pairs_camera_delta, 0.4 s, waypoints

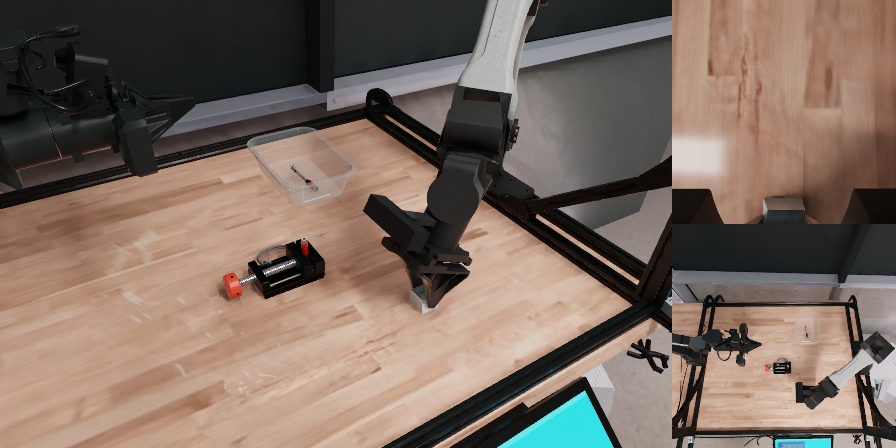R 130 100 755, -37 86 36, -51 -51 69, 27. Camera 541, 1 -81 -59

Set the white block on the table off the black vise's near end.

position x=-41 y=-59 z=+19 rotation rx=+0.2 ry=-0.1 rz=+0.0 grip=-27
